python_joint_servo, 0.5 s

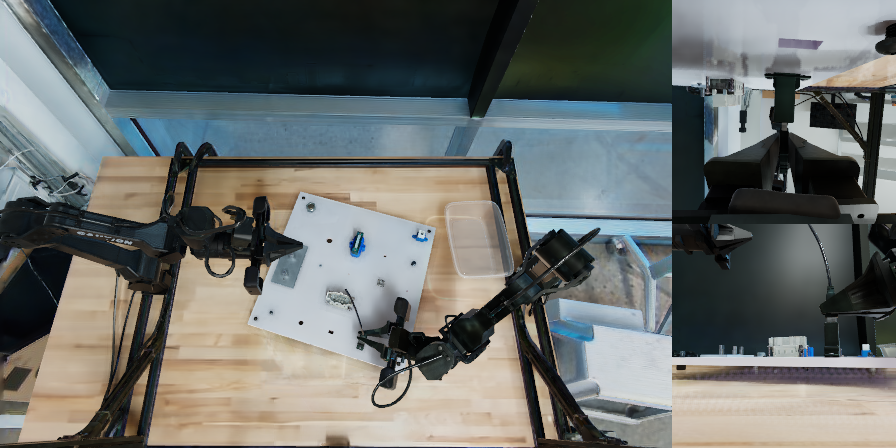R joints 36 109 39 46 49 17, 409 133 89, 92 -26 -30, 26 96 -4, 7. Camera 465 299 1009, 0 -43 -90, -100 1 -1
arm.servo_j([0.621, 1.908, 0.676, 0.803, 0.853, 0.288])
arm.gripper.move(0.007)

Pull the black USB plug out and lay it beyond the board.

arm.servo_j([0.635, 1.816, 0.725, 0.674, 0.909, 0.314])
arm.gripper.move(0.000)
